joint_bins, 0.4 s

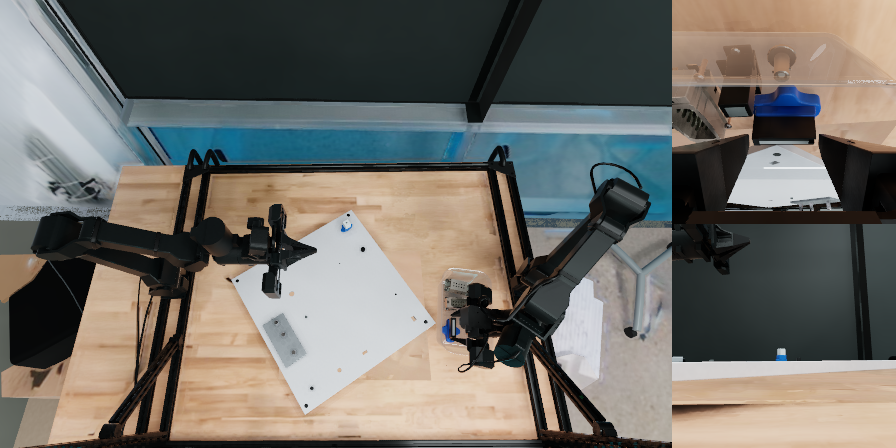R joints 53 66 25 -28 32 54, 201 117 48, 61 -8 -79, 12 99 0, 54. Camera 478 300 1028, 2 -43 -90, -100 -1 -1

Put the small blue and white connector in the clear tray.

84 103 156 96 105 77 170
